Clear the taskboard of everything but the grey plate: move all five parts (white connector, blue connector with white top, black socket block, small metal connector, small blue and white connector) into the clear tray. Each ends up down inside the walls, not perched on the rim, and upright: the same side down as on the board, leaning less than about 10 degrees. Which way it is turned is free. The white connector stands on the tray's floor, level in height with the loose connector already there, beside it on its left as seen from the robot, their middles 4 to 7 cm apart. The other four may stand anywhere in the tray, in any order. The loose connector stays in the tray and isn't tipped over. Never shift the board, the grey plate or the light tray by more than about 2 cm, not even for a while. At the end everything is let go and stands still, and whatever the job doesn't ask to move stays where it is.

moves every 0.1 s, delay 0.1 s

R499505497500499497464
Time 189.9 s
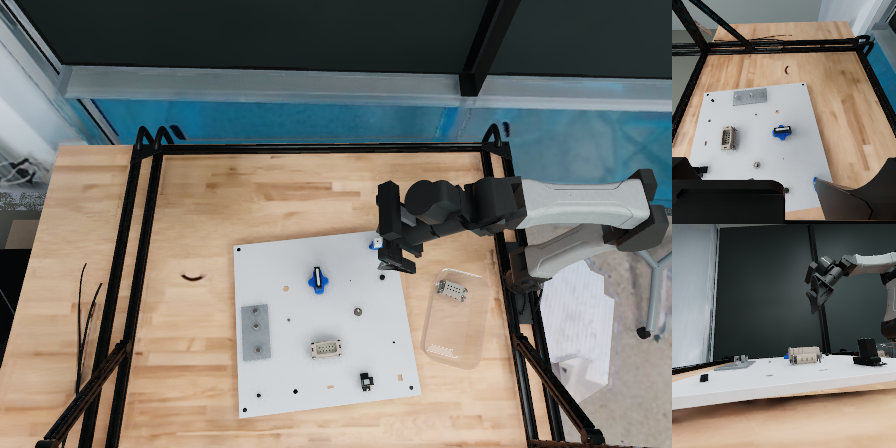C566 R520710327426568499500502600073

R498510494501499494464
R497524487501498488476
R496539481502497480500
R500542485502498479509
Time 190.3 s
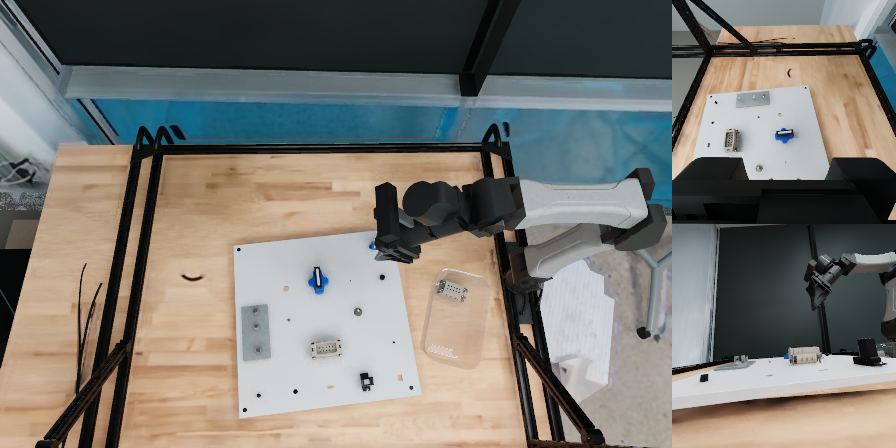C566 R517710323428569496496502600040

R505547487503499476500
R508547487503500475500
R506540487503500477500
R507545485503500475500
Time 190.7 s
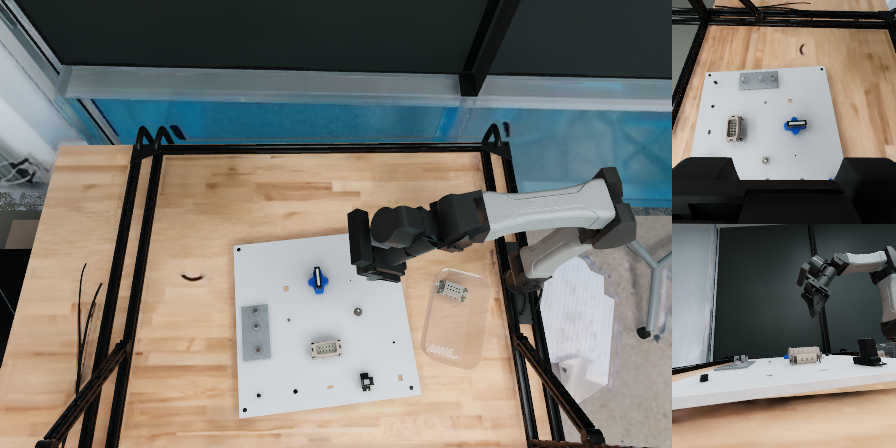C566 R514721318441581494492502600037

R510546487504500474500
R510543488504500476500
R511540490504500477500
R513535492504501479500
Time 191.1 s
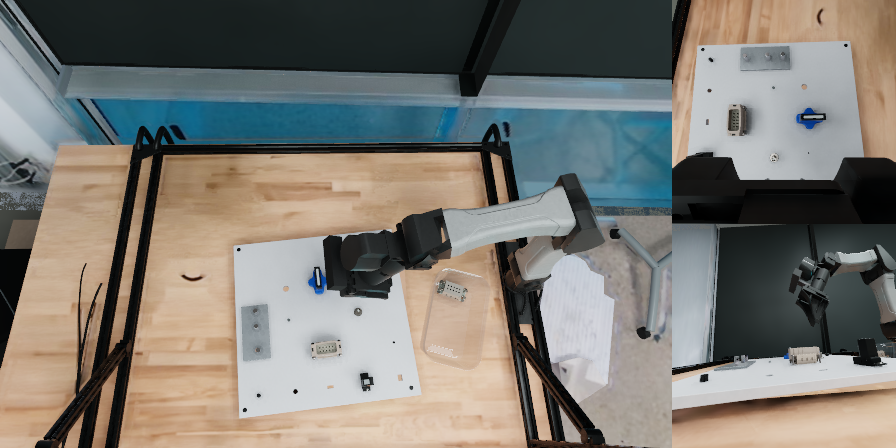C566 R513731313457590494490502599037

R512529494504501482500
R512526495504501484500
R513524497504501485500
R513523498504501486500
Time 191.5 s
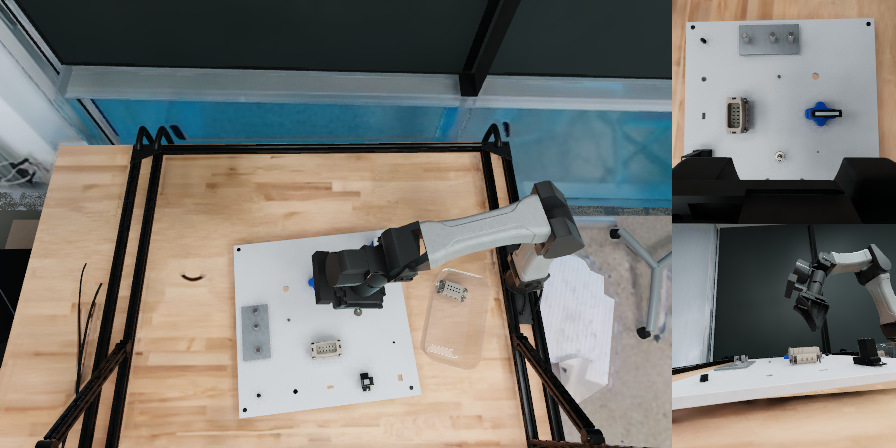C566 R513736310465593494489502599037

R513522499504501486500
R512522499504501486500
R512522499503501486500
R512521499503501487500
